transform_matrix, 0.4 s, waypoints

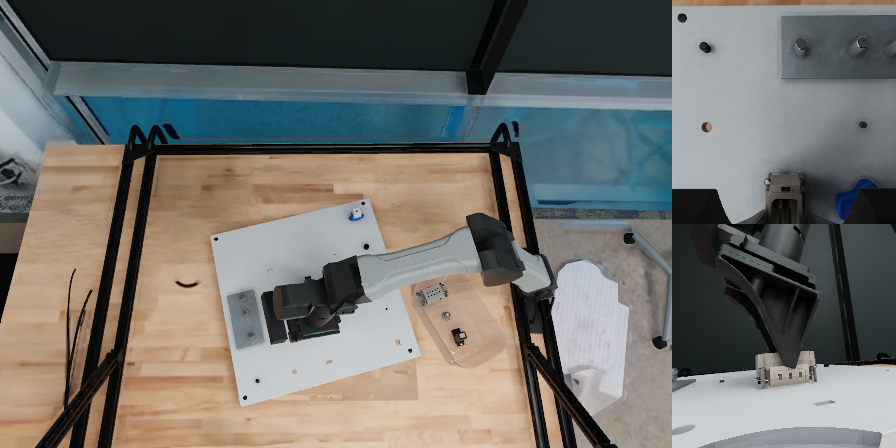R 465 87 60, 32 9 -94, 25 -97 -1, 30. Camera 452 307 1060, -2 -41 -91, -100 1 2
matrix: 0.912 0.254 0.323 0.465 0.236 -0.967 0.093 0.087 0.336 -0.009 -0.942 0.060; gripper: 0.030

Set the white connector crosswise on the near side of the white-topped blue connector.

matrix: 0.910 0.255 0.326 0.465 0.237 -0.967 0.094 0.087 0.339 -0.009 -0.941 0.100; gripper: 0.000
